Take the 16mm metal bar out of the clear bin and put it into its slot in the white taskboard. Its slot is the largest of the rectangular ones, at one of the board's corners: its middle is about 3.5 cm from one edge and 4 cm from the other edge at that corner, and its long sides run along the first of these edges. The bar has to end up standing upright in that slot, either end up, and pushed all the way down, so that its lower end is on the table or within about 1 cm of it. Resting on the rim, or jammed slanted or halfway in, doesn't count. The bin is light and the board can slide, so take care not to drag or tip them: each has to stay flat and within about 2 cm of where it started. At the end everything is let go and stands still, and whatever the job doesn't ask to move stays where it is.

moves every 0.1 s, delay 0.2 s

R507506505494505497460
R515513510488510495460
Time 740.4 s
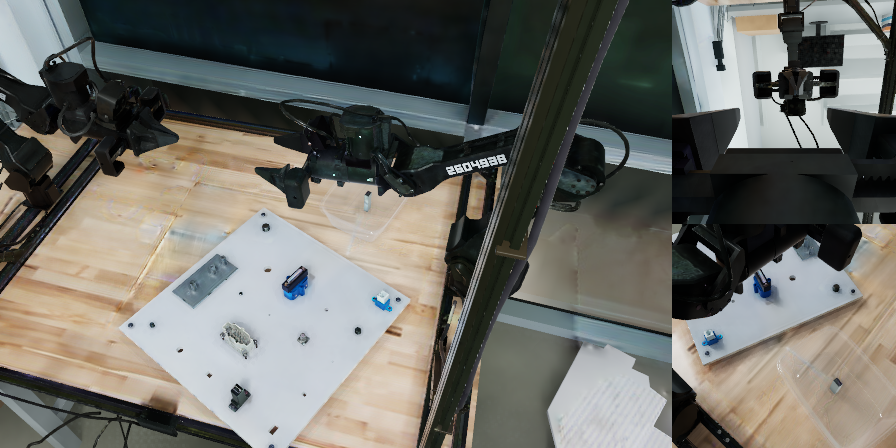C549 R473657425405510529471495404080

R519517513485513494465
R519517513485514494485
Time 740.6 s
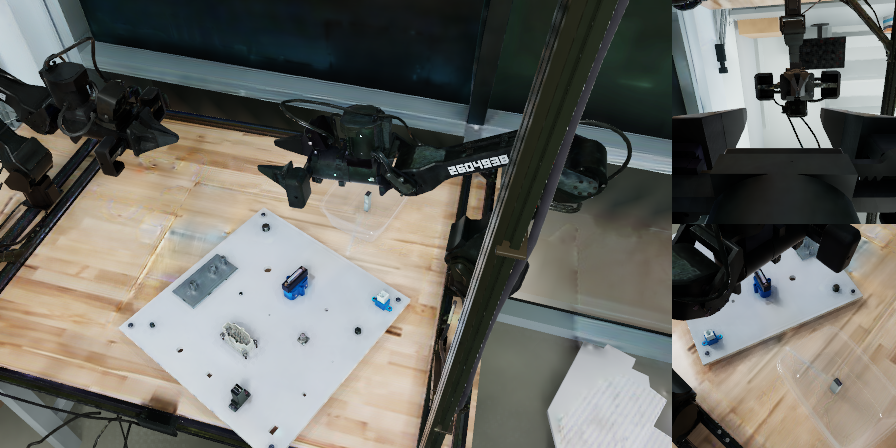C549 R474658425406514531467492406058

R519516513486513493495
R519515513486513493500
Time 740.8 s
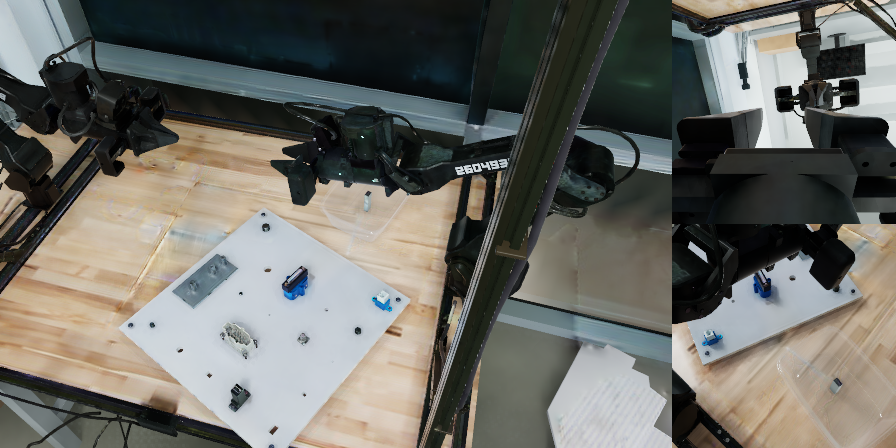C549 R478662428410521539458484411036

R519516513485513494500
R519516513485513494500
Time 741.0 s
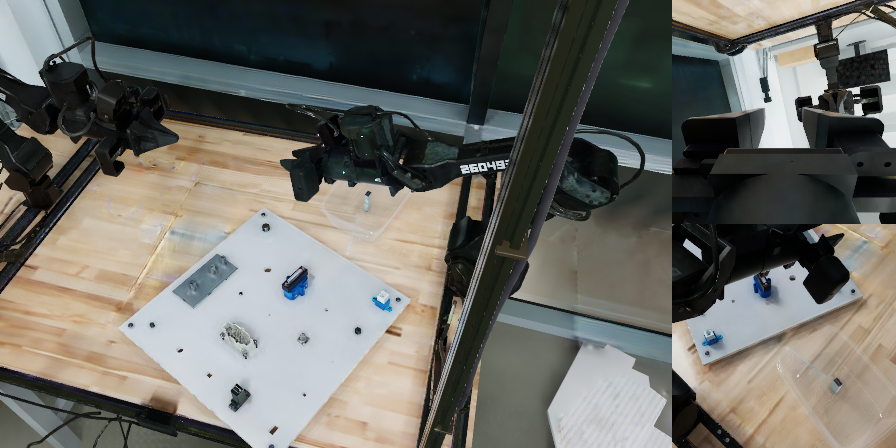C549 R482665431415529544449478417033

R519516513485513494500
R519516512485513493500
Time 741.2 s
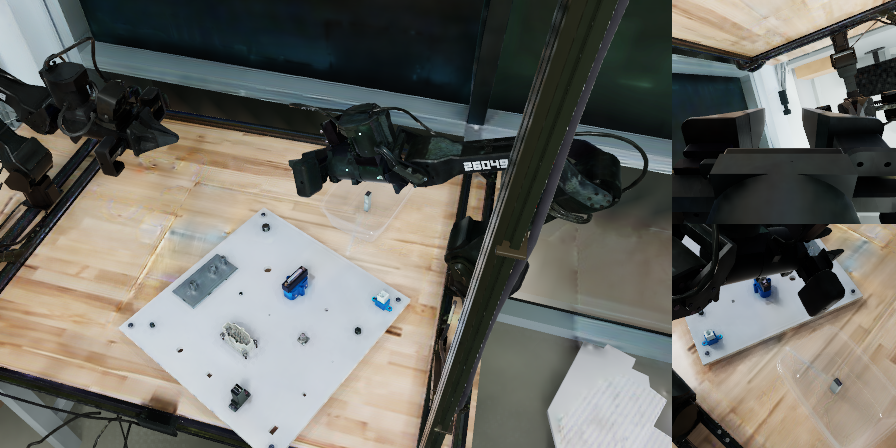C549 R486668433421538549440473424033

R519515512485513493500
R519516512485513494500
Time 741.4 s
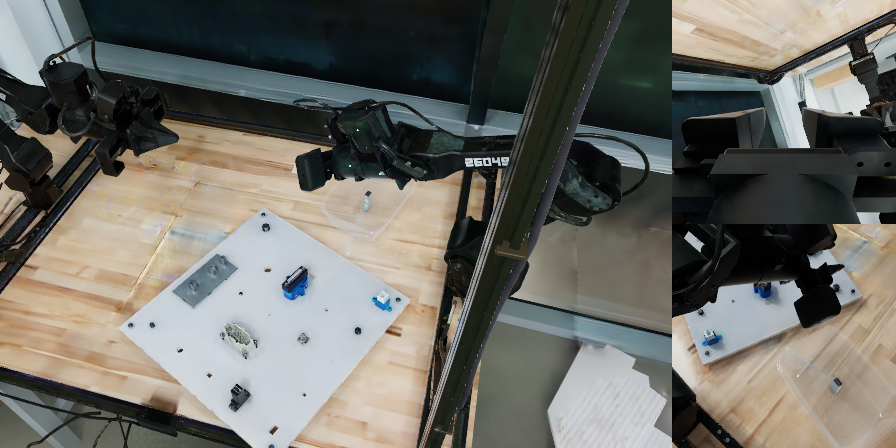C549 R489670435426544551435469431033

R519516512486513494500
R519516511486513494500
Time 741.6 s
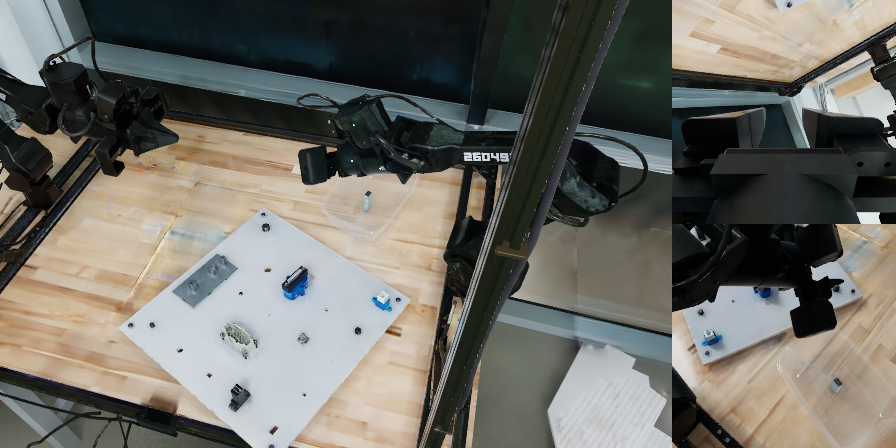C549 R494673438435555553425466443033

R519516511485513494500
R519516512485513493500
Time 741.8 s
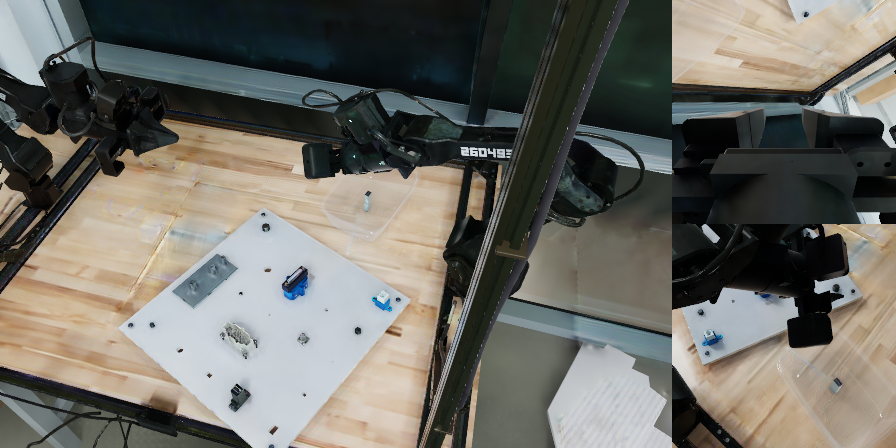C549 R497676440441560553420464452033

R518516512485513493500
R518517511485513494500
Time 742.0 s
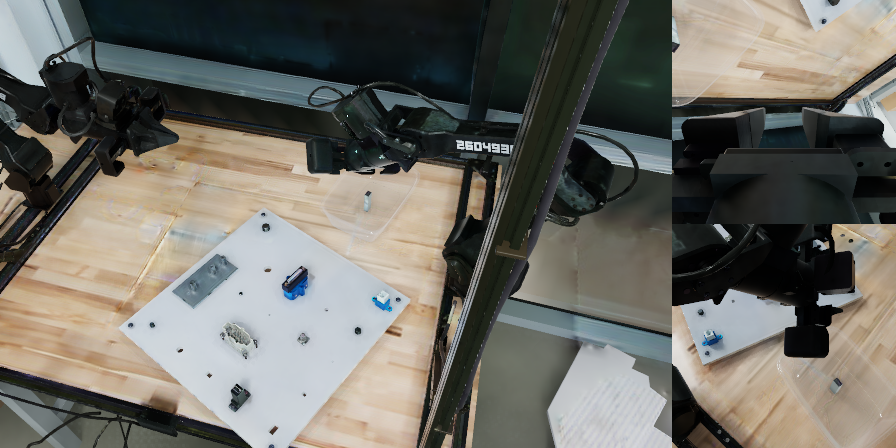C549 R501679442448568552415464463033

R518518510485514494500
R518517510485513494500
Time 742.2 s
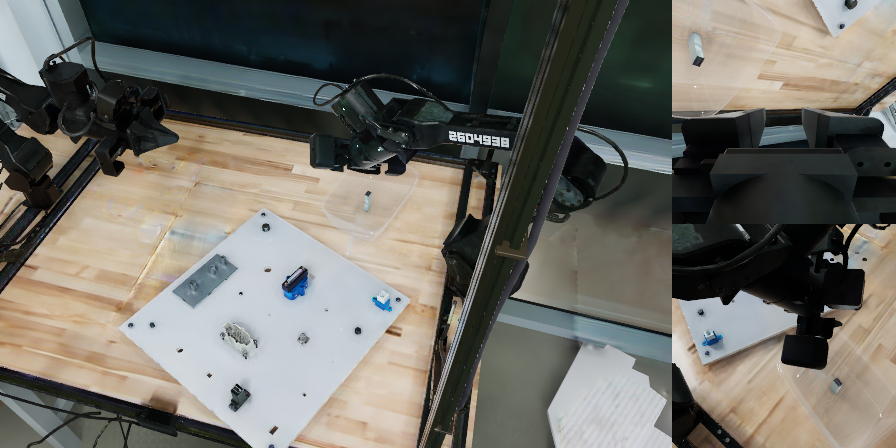C549 R505683445458577548409465477033

R517518509486513494500
R517519510486513494500
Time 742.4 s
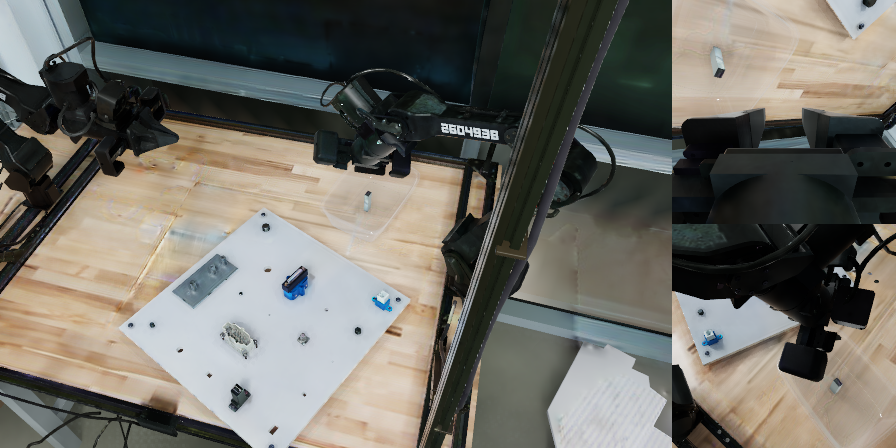C549 R508685447464582544407466487033

R516520509485513493500
R516520509485513493500
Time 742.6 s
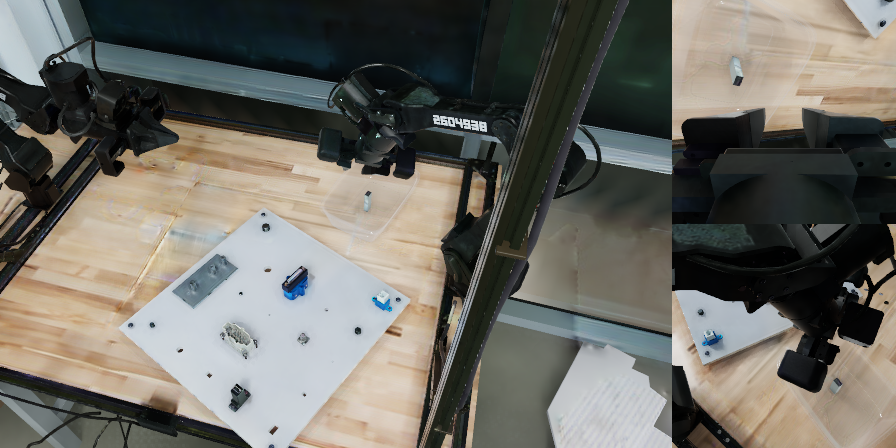C549 R512690449474589537404471502033

R514521507485513494500
R512520506486512494500
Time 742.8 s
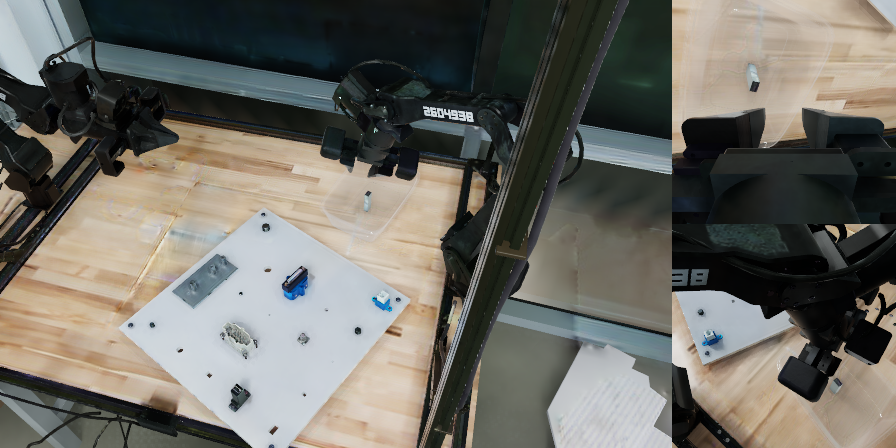C549 R515694451481593530404476513033

R508513504491508496500
R505511502493506497500
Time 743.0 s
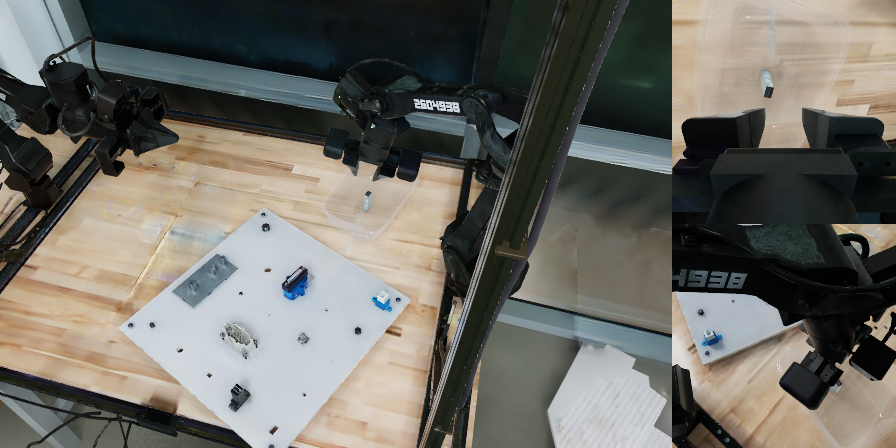C549 R518698452488597522404483524033

R504512502493506497500
R504512502493507497500
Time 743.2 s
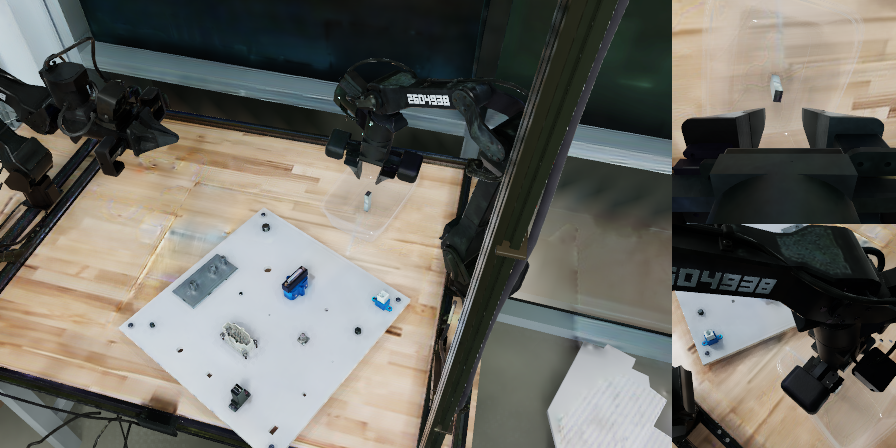C549 R519700453491598517405487529033

R504510501494506498500
R503507500496504498500
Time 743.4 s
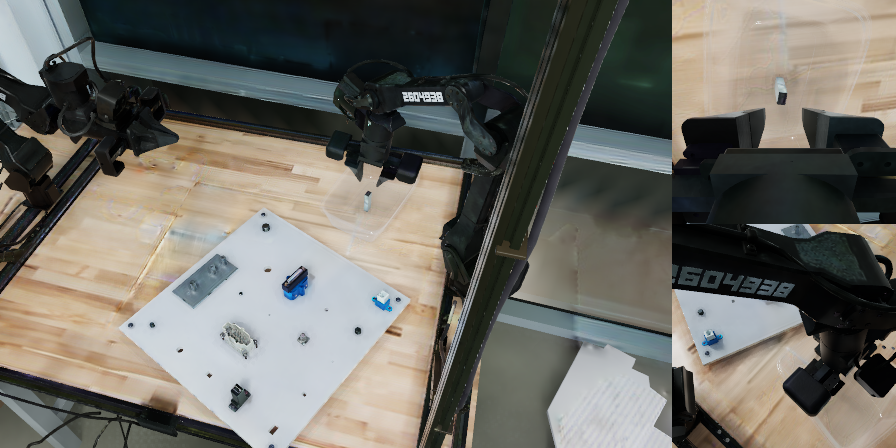C549 R520702453494599513406489533033

R501505500495504498500
R501506500494504498500
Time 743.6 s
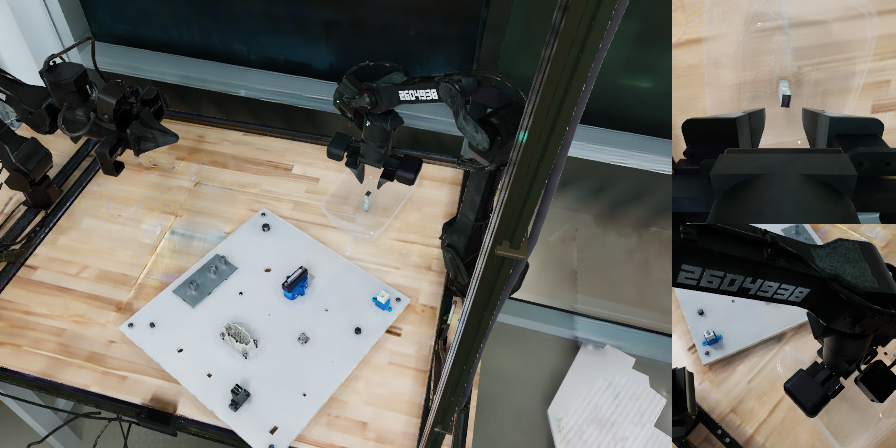C549 R521704453496599510408492537033

R501507500494505498500
R501506499494505498500
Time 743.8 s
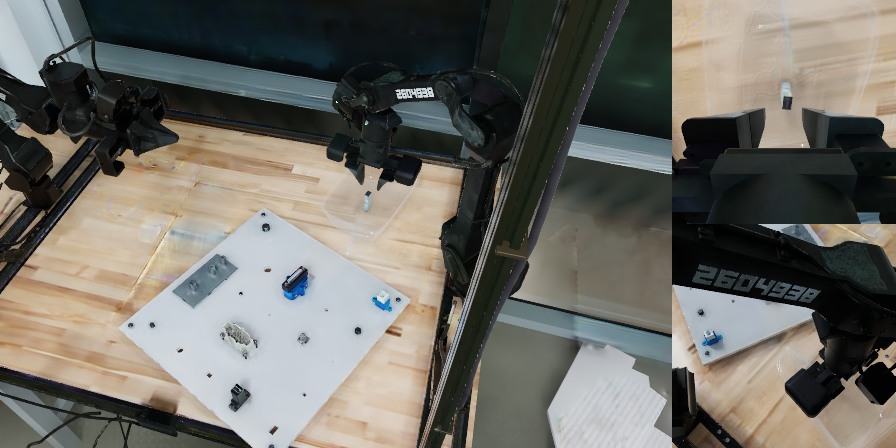C549 R521705454498600506409496540033

R501505499494506497500
R500503500496504498500
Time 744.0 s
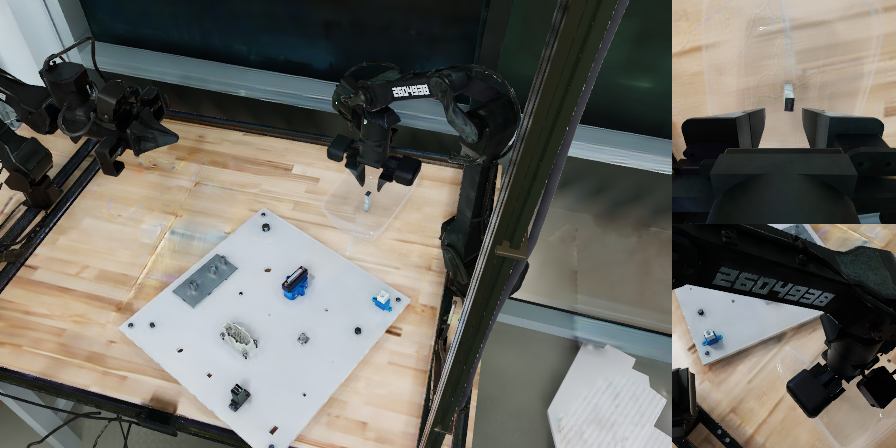C549 R521707454499600502410499544033

hold
hold
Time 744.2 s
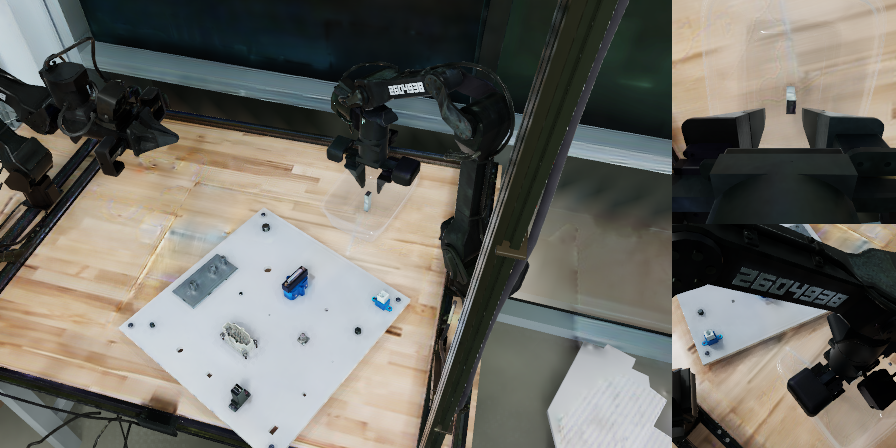C549 R521708453501600498412502547033

hold
hold
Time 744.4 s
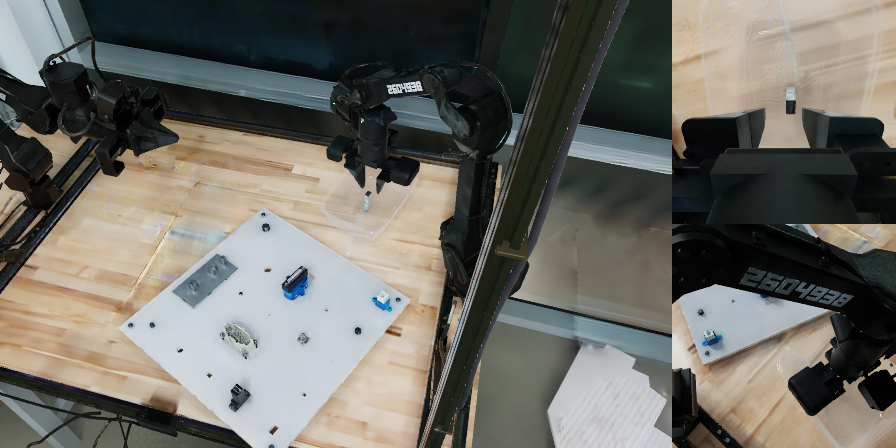C549 R521708454502600498412503548033

R499504502
R496507505
R496511504
R498511502
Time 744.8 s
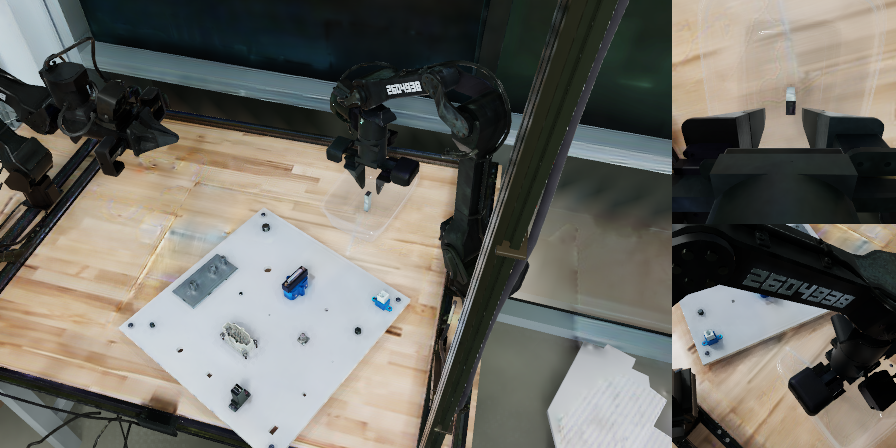C549 R521709454502600497412503548033

R500508500
R500507500
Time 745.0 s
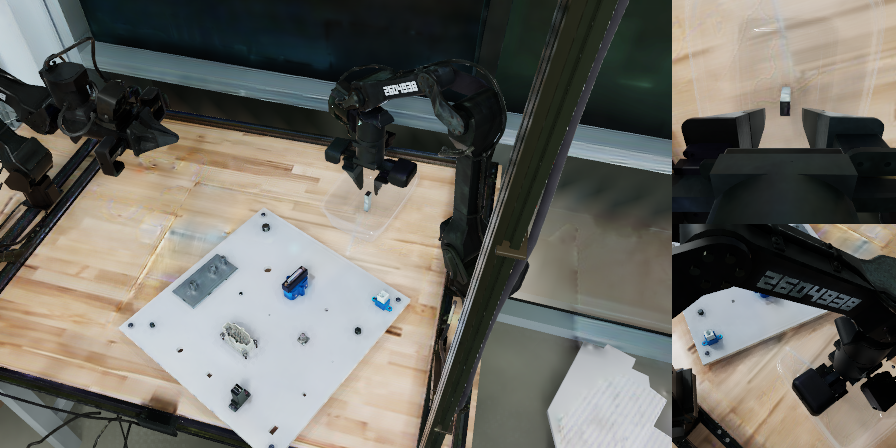C549 R520711455502600497412503548033

R500507500
R500507500
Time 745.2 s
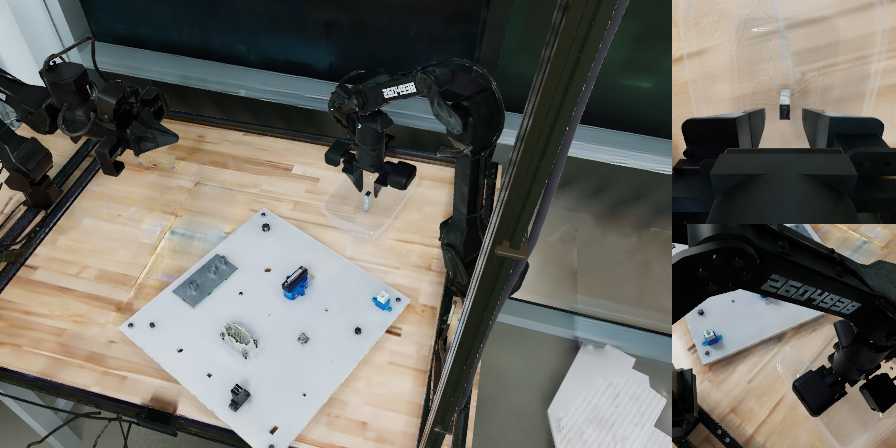C549 R520712455502600497412503548033

R500506500
R500504500
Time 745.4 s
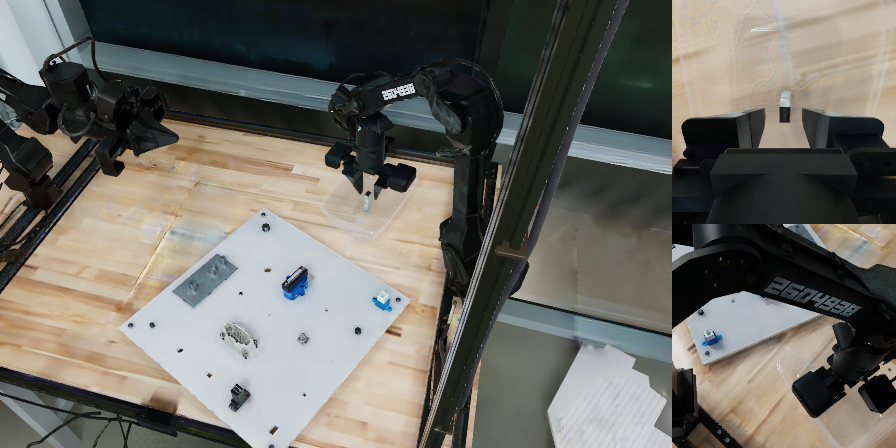C549 R520714455502600497412503548033

R500504500
R500505500
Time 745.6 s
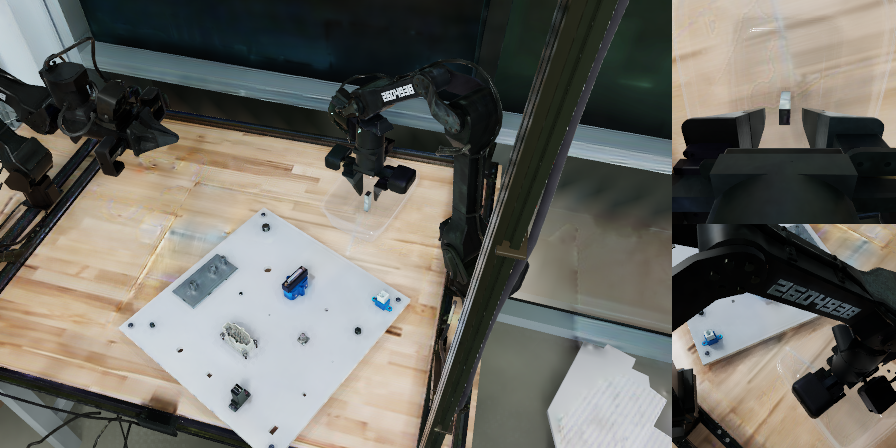C549 R520715455502600497412503548033

R500504500
R500501500500500500467
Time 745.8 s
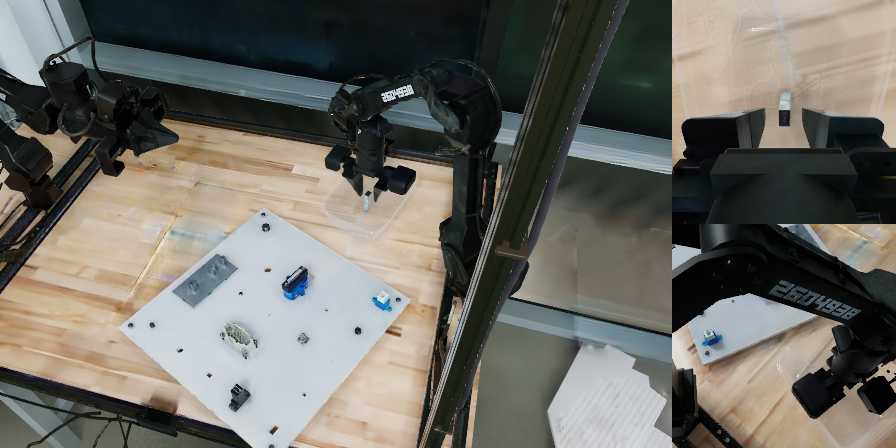C549 R520716455502600497412503548033

R500500500500499500467
R500500500500500500481
